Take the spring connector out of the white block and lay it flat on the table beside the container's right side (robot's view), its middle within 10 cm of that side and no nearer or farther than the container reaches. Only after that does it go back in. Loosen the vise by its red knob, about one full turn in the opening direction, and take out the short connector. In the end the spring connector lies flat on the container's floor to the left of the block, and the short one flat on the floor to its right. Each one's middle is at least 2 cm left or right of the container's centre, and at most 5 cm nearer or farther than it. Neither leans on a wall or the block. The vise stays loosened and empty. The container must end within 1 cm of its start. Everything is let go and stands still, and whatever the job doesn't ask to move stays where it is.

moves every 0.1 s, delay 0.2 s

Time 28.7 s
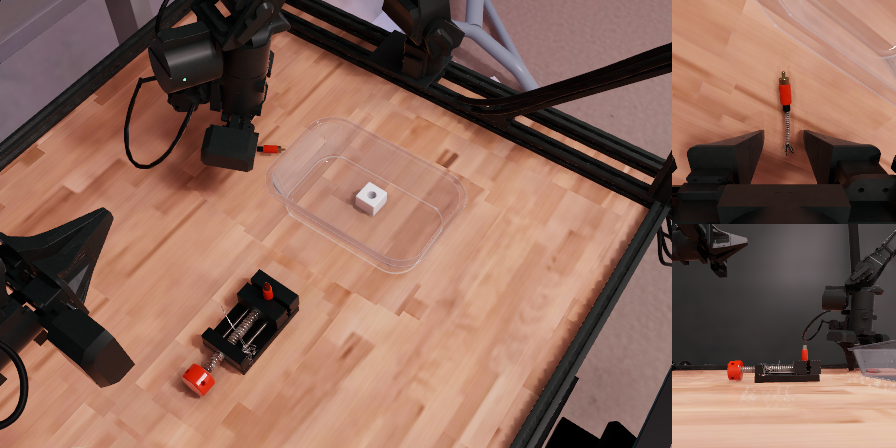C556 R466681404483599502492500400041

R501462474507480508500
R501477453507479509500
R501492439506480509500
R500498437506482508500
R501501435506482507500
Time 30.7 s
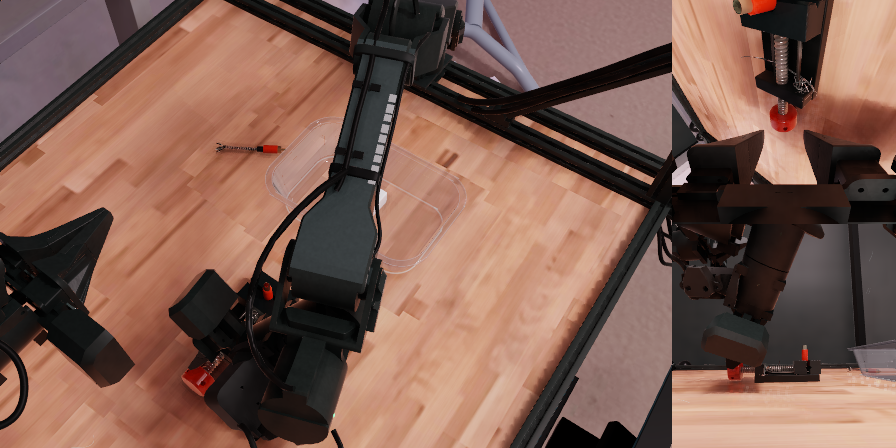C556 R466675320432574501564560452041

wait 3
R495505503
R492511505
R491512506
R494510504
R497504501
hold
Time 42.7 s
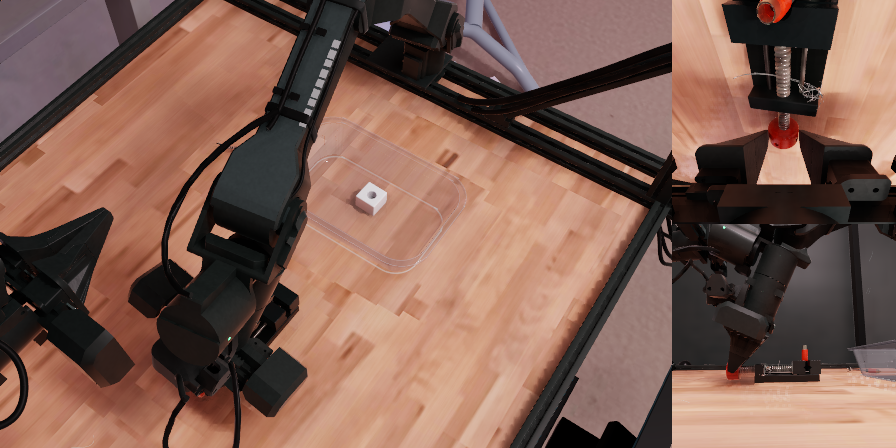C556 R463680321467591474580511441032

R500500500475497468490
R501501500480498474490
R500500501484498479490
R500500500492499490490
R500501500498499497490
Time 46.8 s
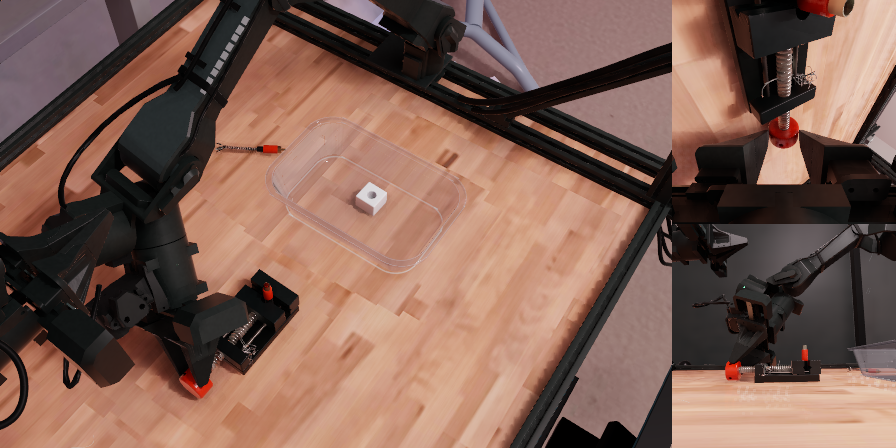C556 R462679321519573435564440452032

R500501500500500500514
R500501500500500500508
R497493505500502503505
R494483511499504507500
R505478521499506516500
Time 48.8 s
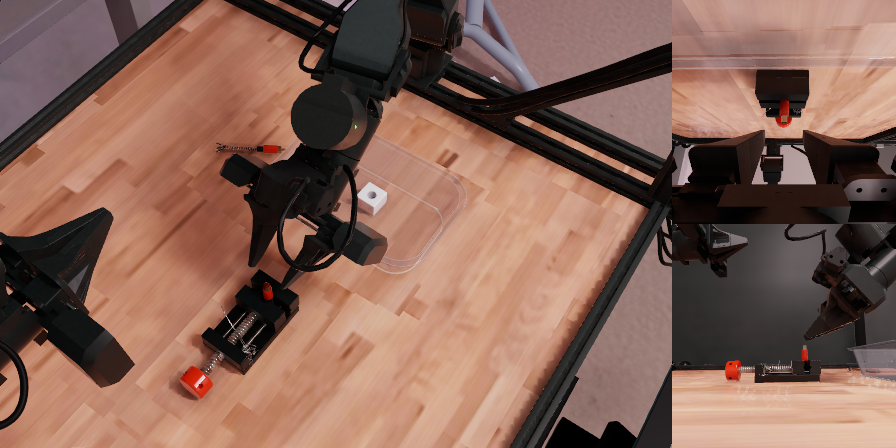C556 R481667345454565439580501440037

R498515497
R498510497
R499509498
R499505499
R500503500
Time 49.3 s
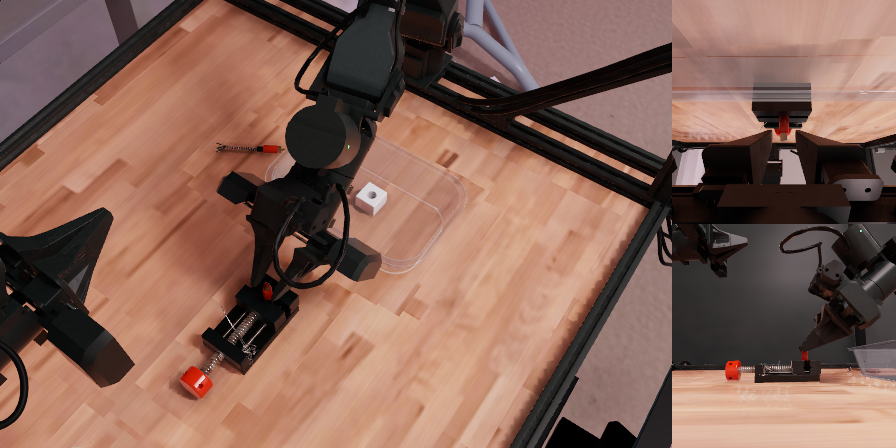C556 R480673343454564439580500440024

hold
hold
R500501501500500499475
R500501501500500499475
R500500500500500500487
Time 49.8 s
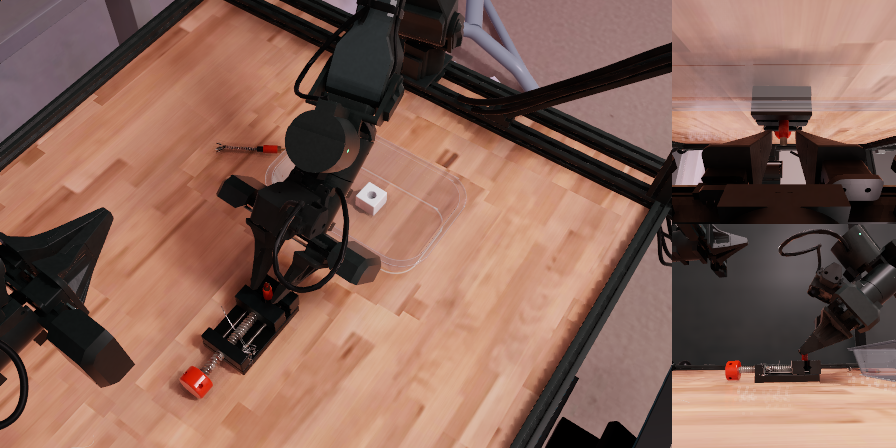C556 R479673343454564439580500440018

R500500500500500500491
R500500500500500500491
R500500500500500500491
R500492500
R500484501
R500476501
R501473501
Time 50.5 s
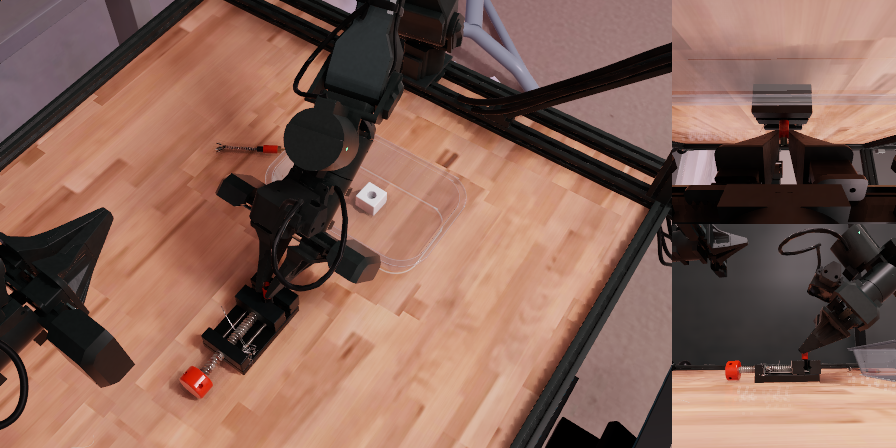C556 R479672343454565439580500440009

R501473500
R500475500
R500486500
R500495500
hold
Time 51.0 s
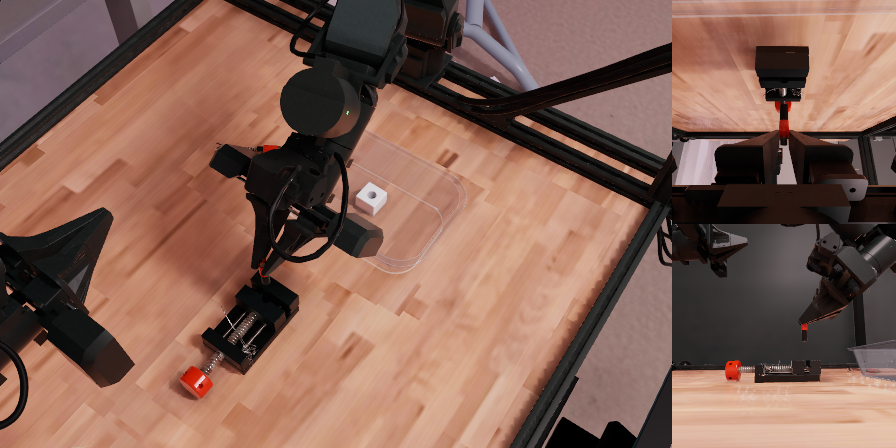C556 R479660343455565439580500441009

hold
R503498508504500497491
R507497515509500494491
R513497528516499488491
R516497536520499484491
R519503543524499482491
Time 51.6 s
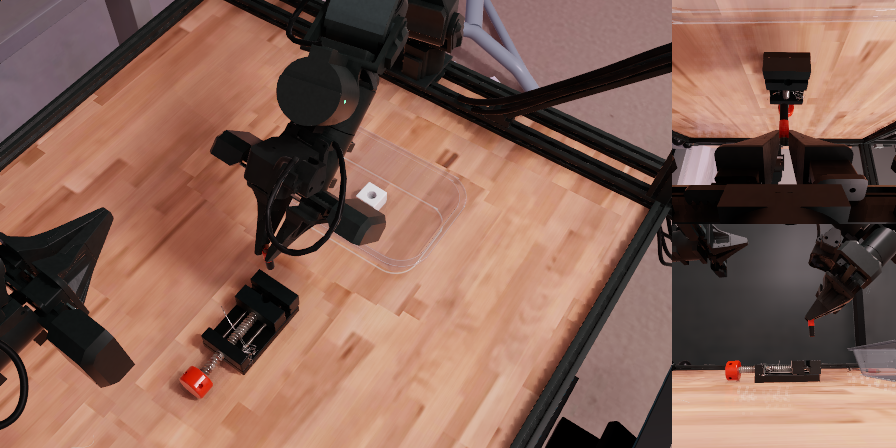C556 R481659348458572445580501440009

R521508544525499481491
R521514546526499481491
R520516546526499481491
R519520542526499481491
R517523537525499481491
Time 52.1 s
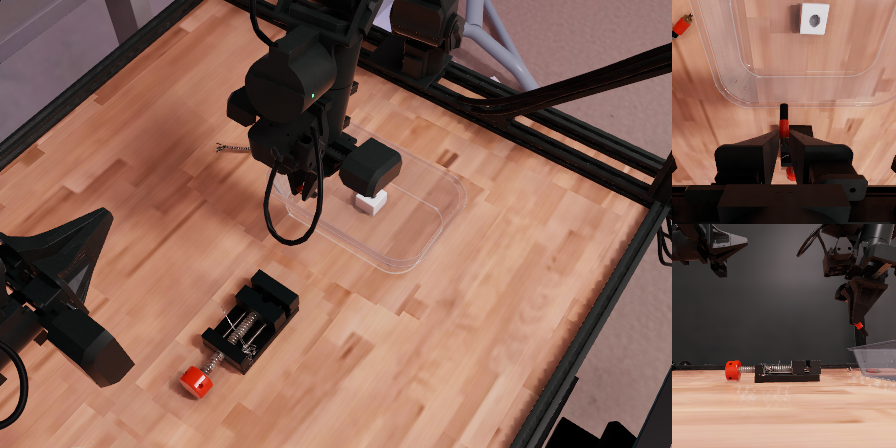C556 R491661370486597481581500441009

R511531523524500482491
R506537512522500483491
R502535504515500489491
R501528501509500493491
R500518499503499497491
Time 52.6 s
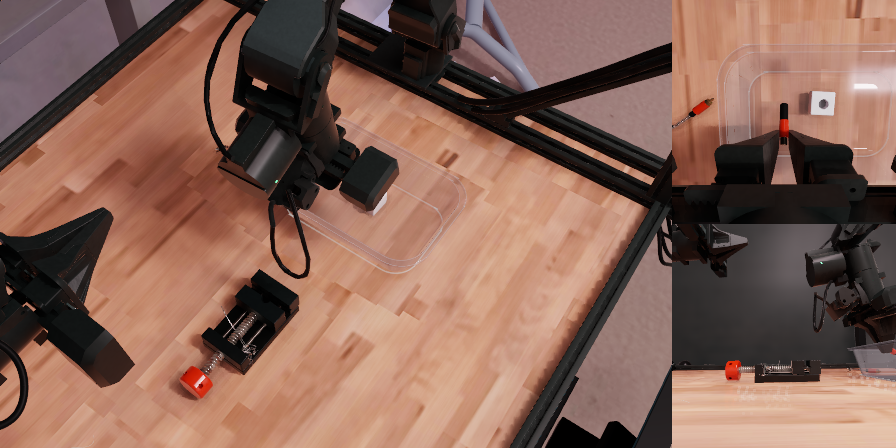C556 R496675383515596522581500442009

R499512499
R500505500
hold
hold
hold
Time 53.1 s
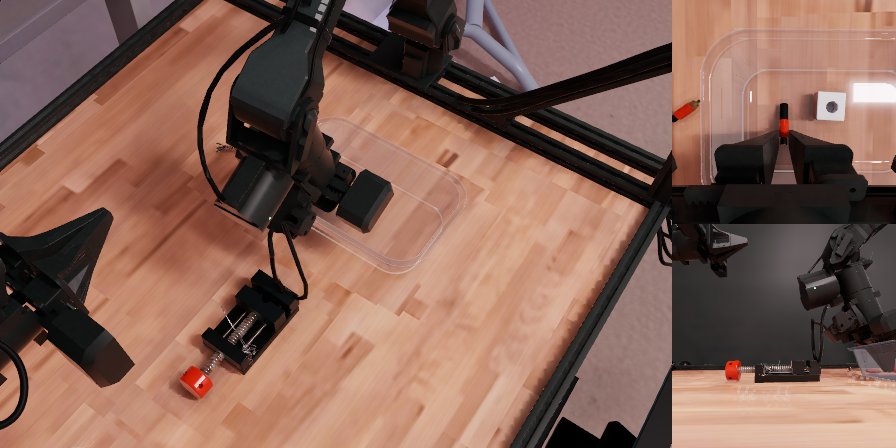C556 R496681383519595526582500443009

R501501500501500500515
R500501500501500500515
R500500500500500500512
hold
hold
hold
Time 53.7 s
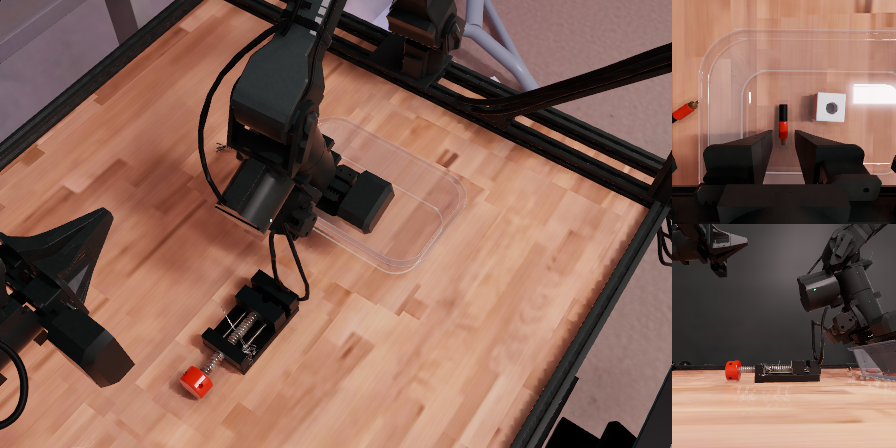C556 R496682383519594527582500443022

hold
R500490500499500501500
R500481500498499501500
R498466502491495504500
R497456503485492506500
R485466522484491507500
R474481539485491506500
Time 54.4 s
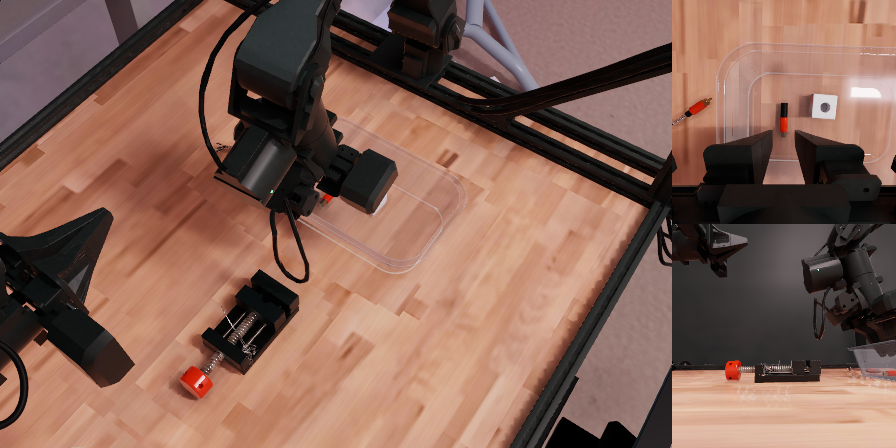C556 R496672383515597520584498446022

R466494550487492506500
R465498550488492506500
R468504547490493505500
R471508542491494505500
R484515523494496503500
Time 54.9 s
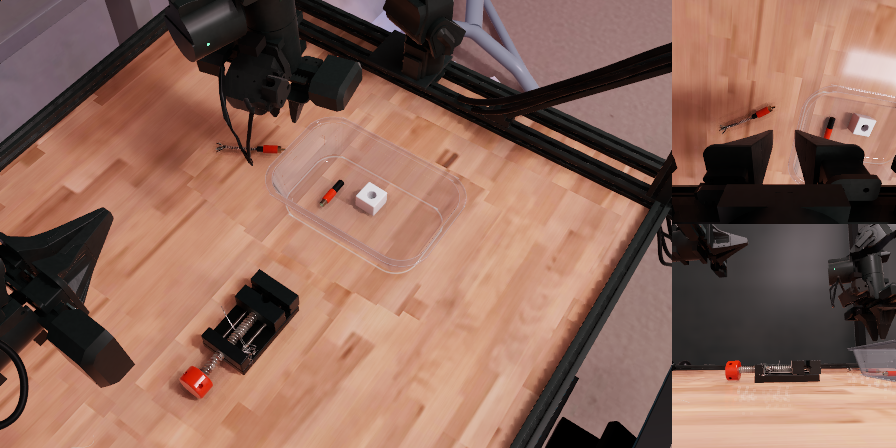C556 R482665403506600496591493460022

R494519508
R500513500
R500504500
hold
hold
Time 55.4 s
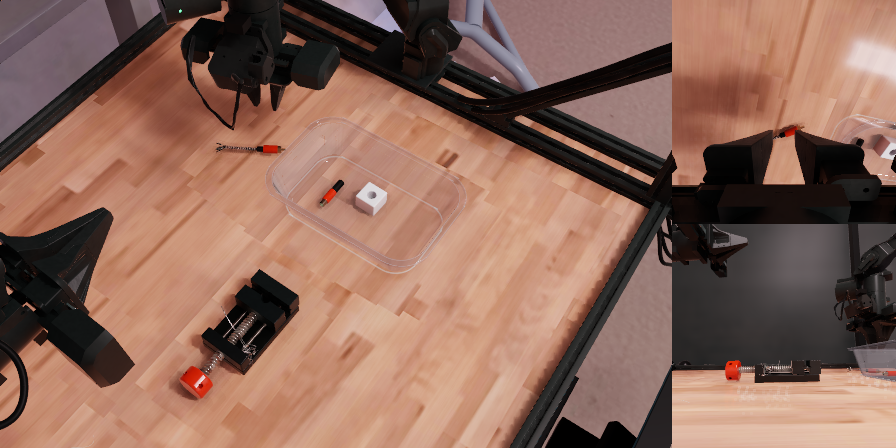C556 R477671411503599489593493465022

hold
R499501499501506500500
R499502497501511499500
R499504495501520499500
R499506494501526499500
R499507494502530498500
R499507493502531498500
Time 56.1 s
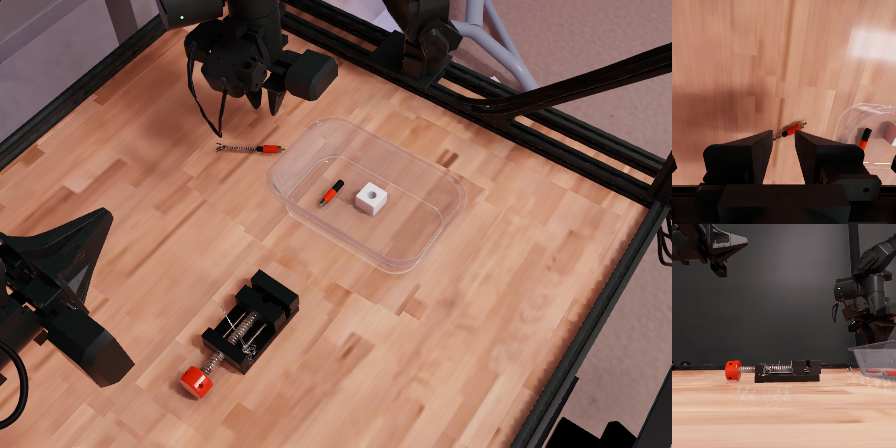C556 R476672410502600490585493447022

R499507492502532498500
R500507493502532498500
R500507493502532497500
R499507493502532498500
R499508493502530498500
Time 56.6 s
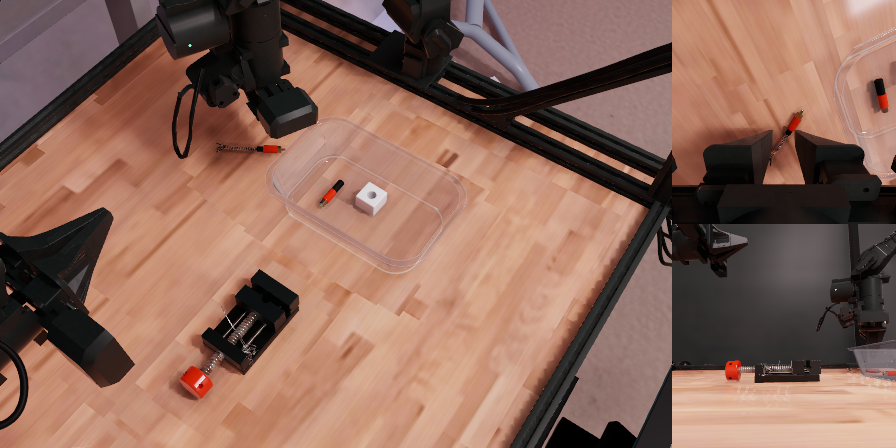C556 R476676406500600495544496410022

R499509494502528498500
R499512495502519499500
R499515497501511500500
R500514499500504500500
R500511500
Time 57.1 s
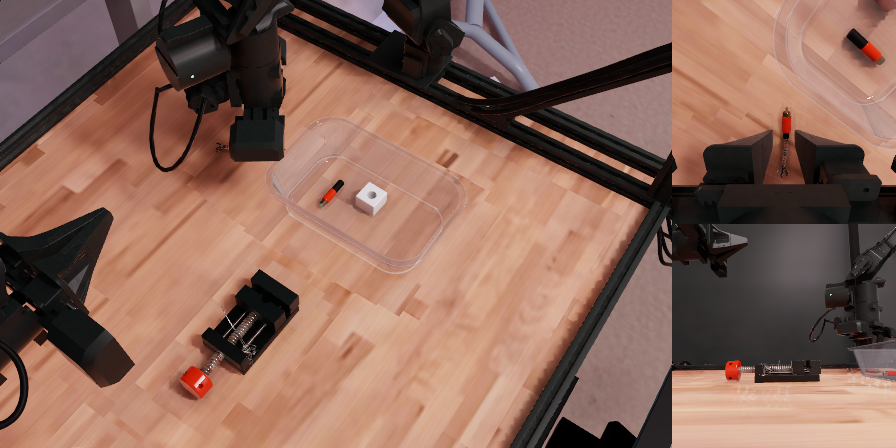C556 R476680403500600500501500400022

R500506500
R500502500
hold
hold
R499500500500500500477
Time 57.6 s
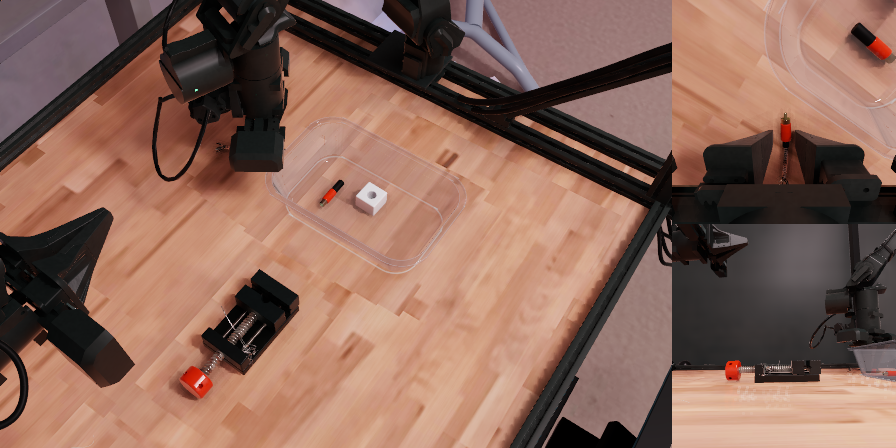C556 R476684403500600500499500400022

R499500500500500500477
R500500500500500500488
R500501500501500500490
R500500500500500500490
R500500500500500499490
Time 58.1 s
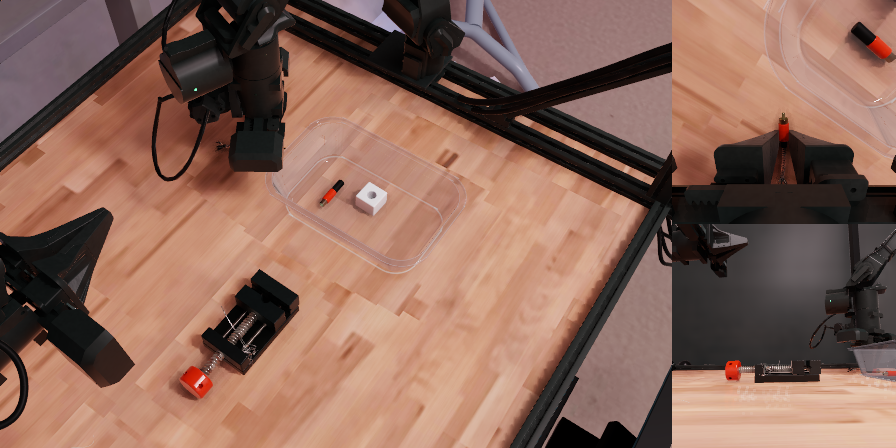C556 R476684403500600500499500400010

R500491501
R501482500
R500467500
R501459501
R501463500
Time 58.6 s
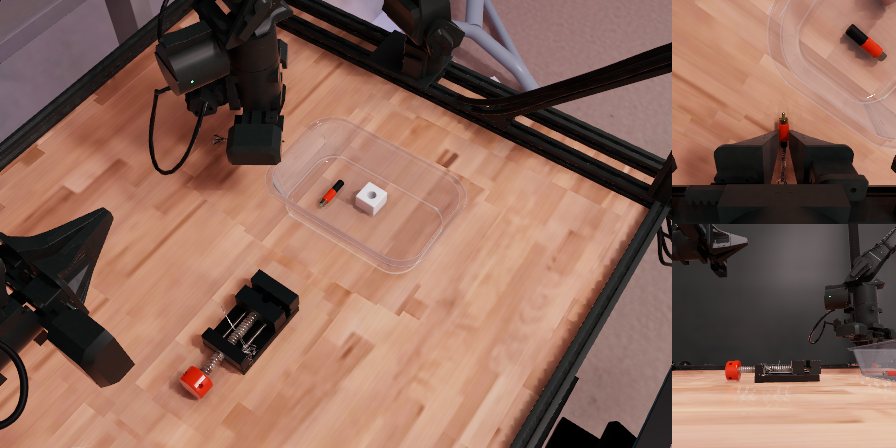C556 R476679403501600500499500400010

R501473500
R500487500
R500495500
hold
hold
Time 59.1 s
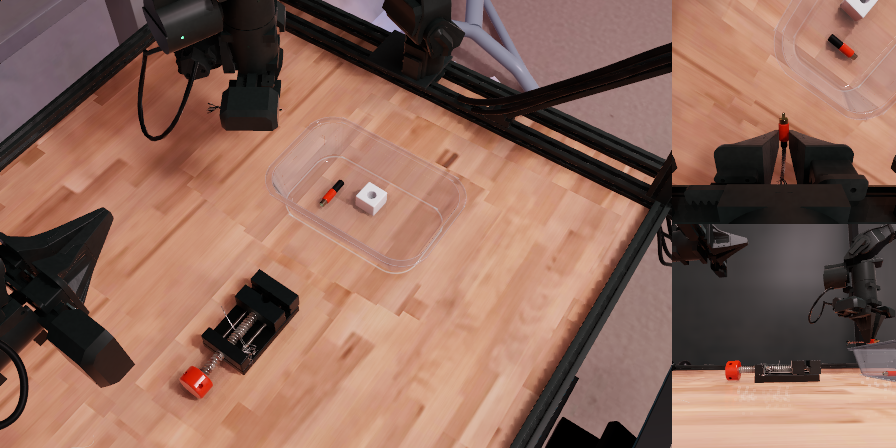C556 R476666403501600500499500400010

R509500494500498500490
R518500488500496500490
R532500479500493500490
R542500472500491500490
R549499467499489500490
R552499466499488500490
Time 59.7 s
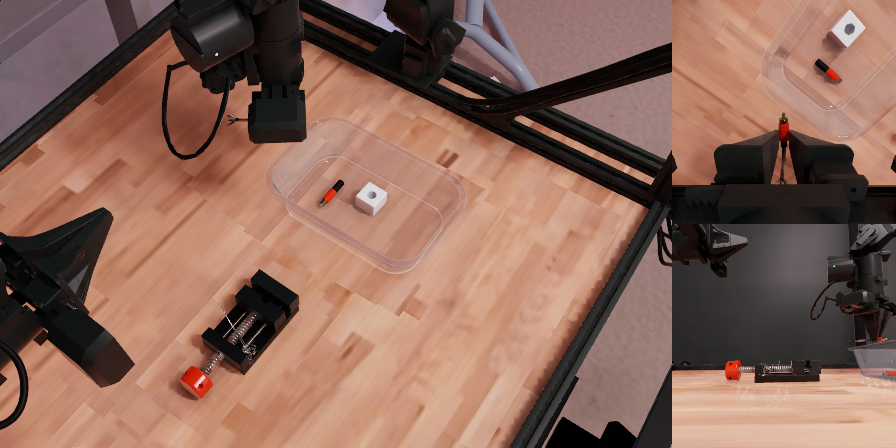C556 R485666397501600500507500400010

R553499466500488499490
R553499465500488499490
R549504467500488500490
R547510469500487500490
R528525480500487500490
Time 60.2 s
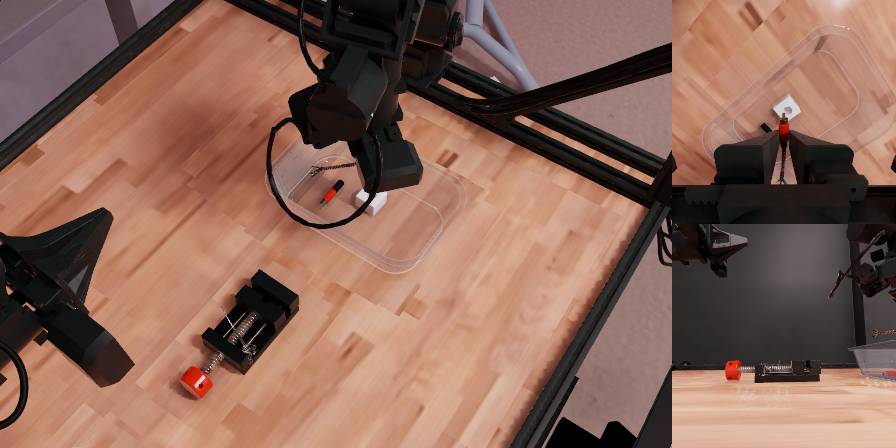C556 R511665381501600500527500404010

R512536490500488500490
R502536498500492500490
R501529499500495501490
R500519499
R500512500
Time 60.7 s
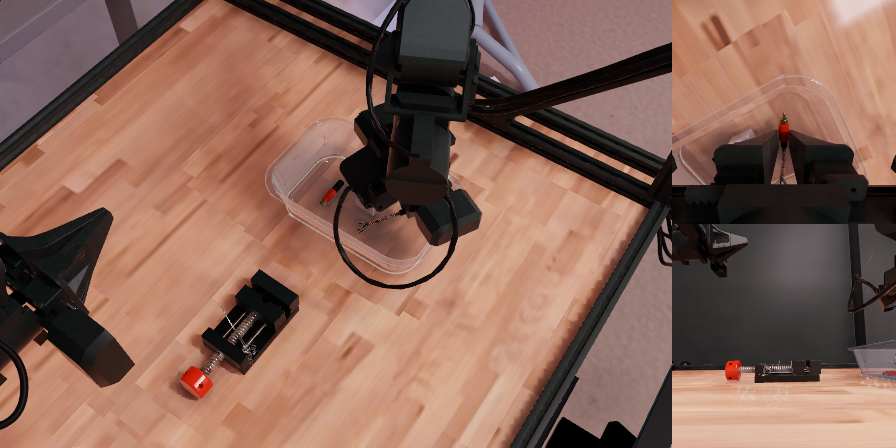C556 R521679374500600500544500410010

R500505499
R500502500
hold
hold
R500501500500500500514
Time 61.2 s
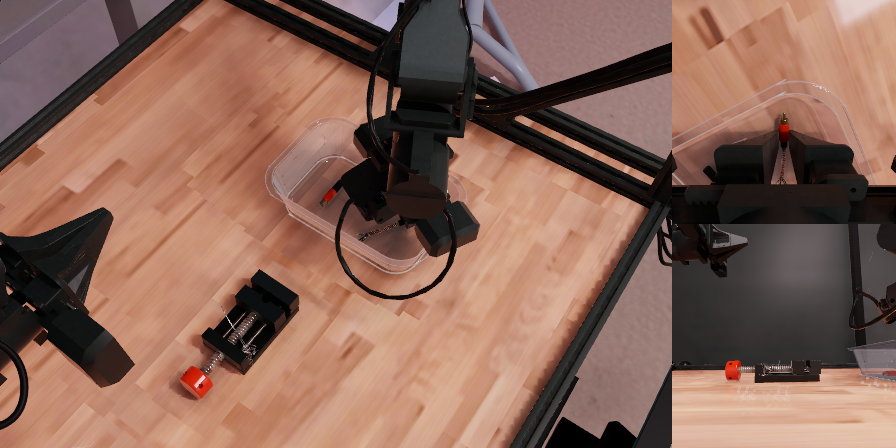C556 R521683374500600500545500411010

R500501500500500500509
R500500500500500500507
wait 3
R500489500499499501500
R500477501498498503500
R498460502493495509500
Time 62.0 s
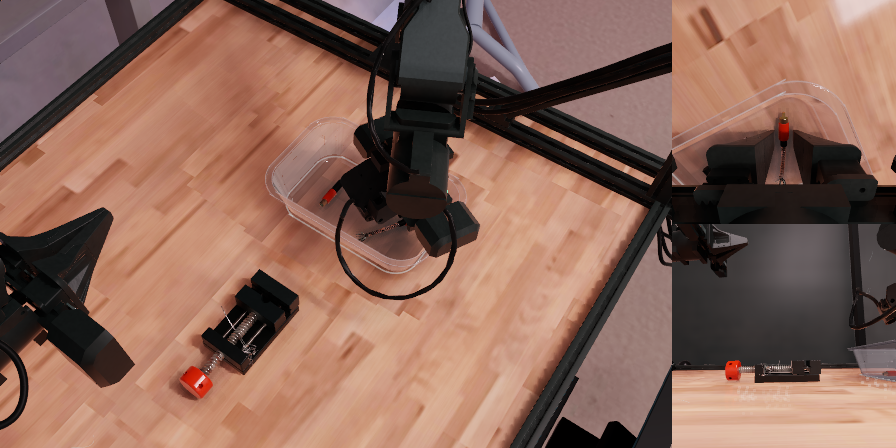C556 R521682374500600500545500411019

R496449504489492515500
R488445517486489520500
R480448531486488522500
R475454539486488522500
R475457539486488521500
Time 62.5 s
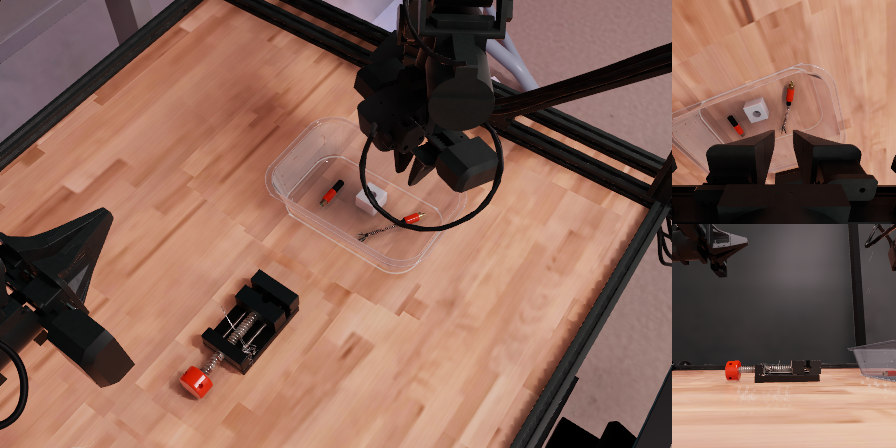C556 R518661378479596482557497418019

R481469530490491516500
R487478520493494511500
R494490509497497505500
R498497503
hold
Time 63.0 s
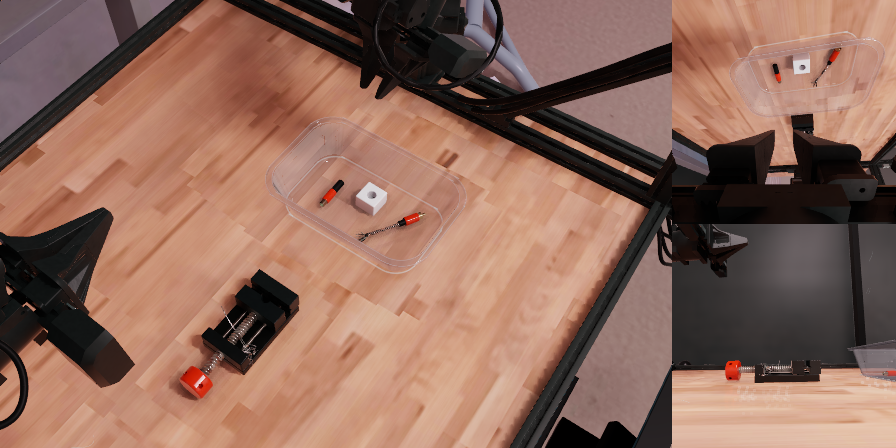C556 R508644392460583460571500429019

hold
hold
hold
hold
hold
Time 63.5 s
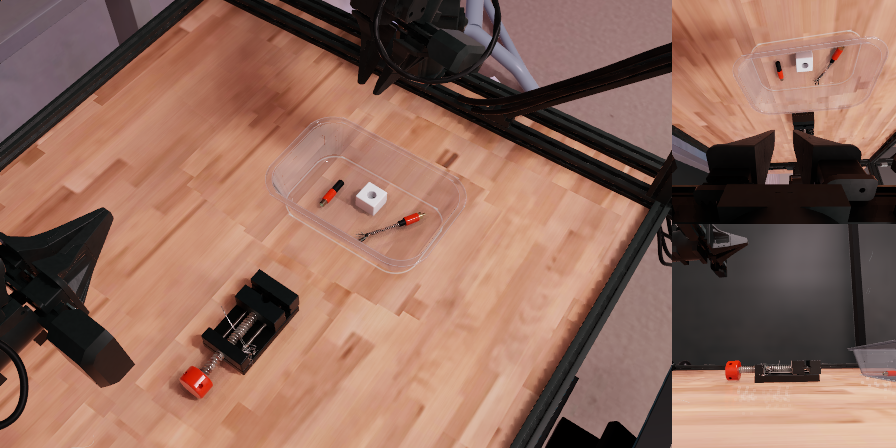C556 R508644392460582460571501430019

hold
hold
hold
hold
hold
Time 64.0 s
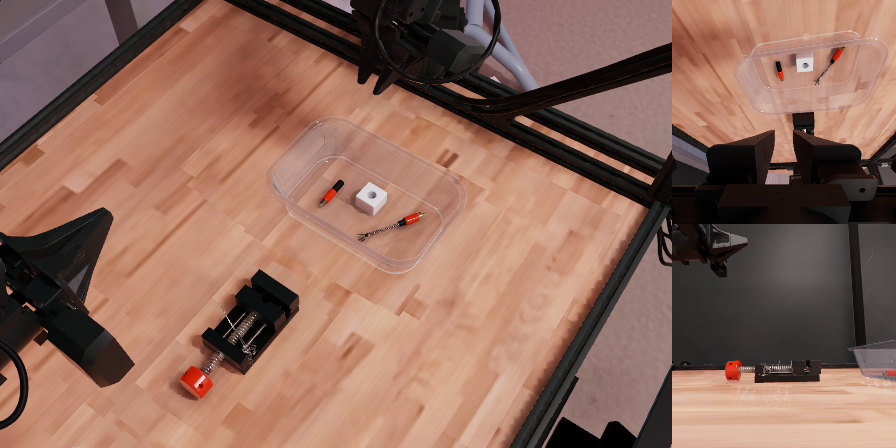C556 R508644392460582460571501430019

hold
hold
hold
hold
hold
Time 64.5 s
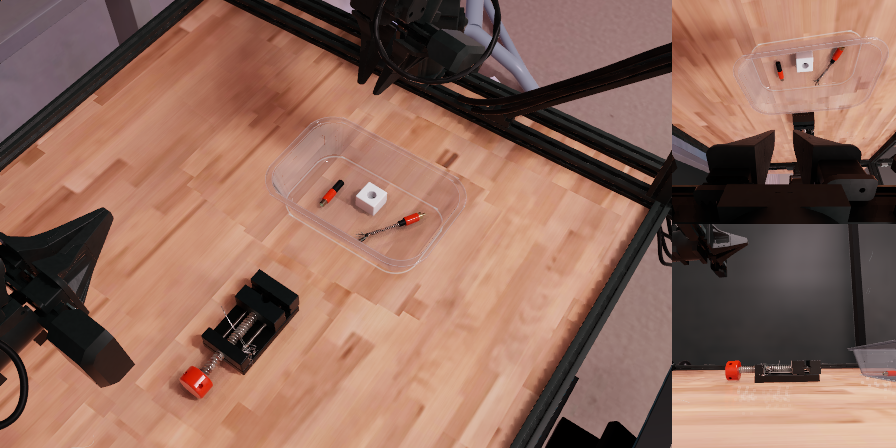C556 R508644392460582460571501430019

done
